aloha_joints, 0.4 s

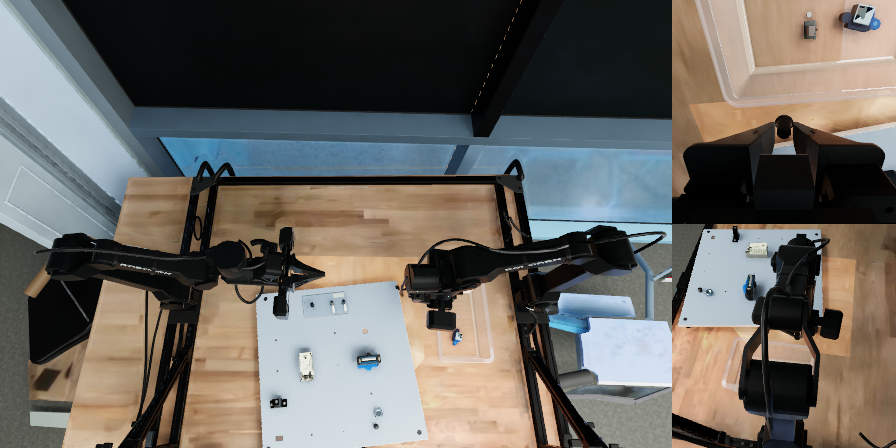R joints 3 86 59 -59 1 8, 266 11 95, 8 -1 -100, 8 100 -1, 14. Camera 489 262 1089, 2 -41 -91, -100 -2 -1
[0.057, 1.505, 1.037, -1.023, 0.022, 0.139, 0.18]

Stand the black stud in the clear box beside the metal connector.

[0.075, 1.352, 0.912, -1.053, 0.020, 0.114, 0.00]
